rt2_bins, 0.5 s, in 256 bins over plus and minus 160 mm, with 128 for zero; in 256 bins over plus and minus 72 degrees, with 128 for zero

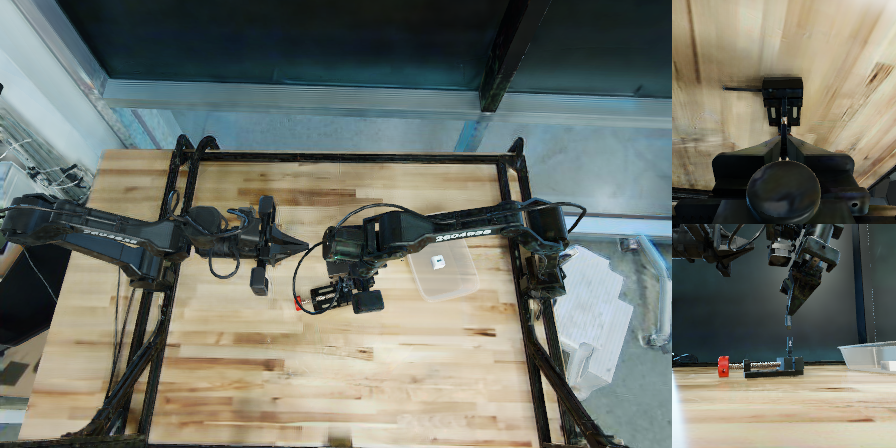R 452 24 124, 33 7 -94, -22 98 0, 7. Camera 463 302 1029, 2 -41 -91, -100 -3 -1

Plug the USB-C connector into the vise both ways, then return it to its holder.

0 126 128 123 128 127 128 255
